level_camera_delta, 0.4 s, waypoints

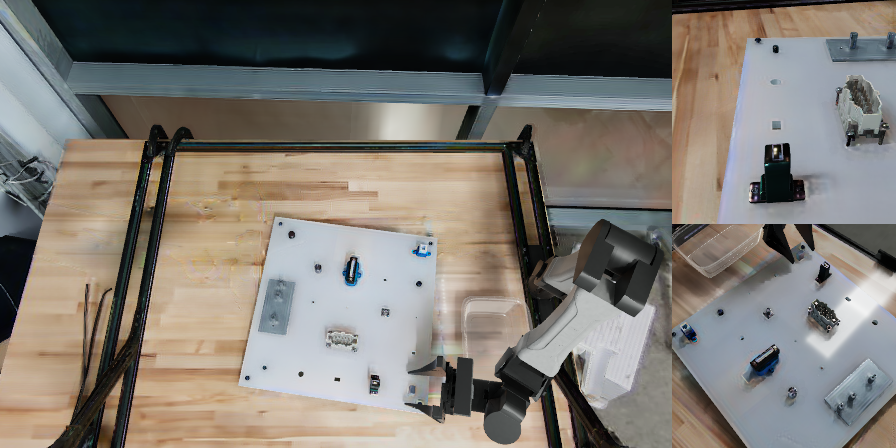R 154 988 89, -94 31 16, 17 0 98, 56. Camera 1040, 0 91 41, 100 0 0

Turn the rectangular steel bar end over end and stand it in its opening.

R503509498501497496501
